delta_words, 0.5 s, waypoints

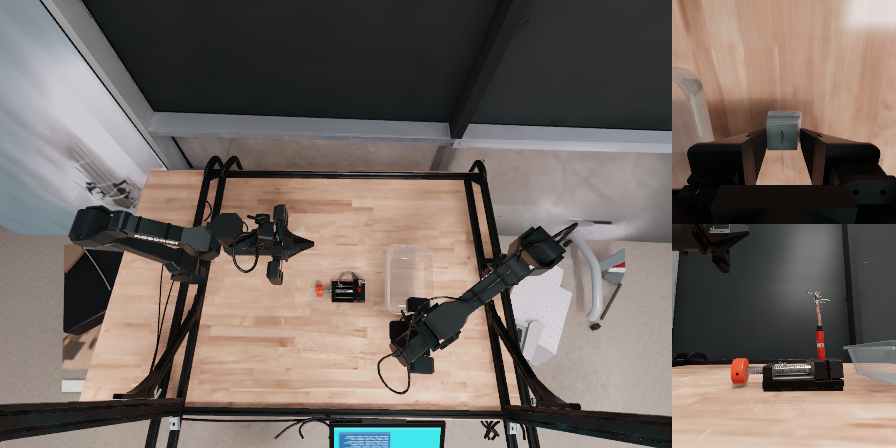R 211 999 134, -8 100 0, -6 0 -100, 29. Camera 1046, 0 90 44, 100 0 0

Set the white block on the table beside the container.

R right 1 down 17 near 2 tipaway 0 close 29
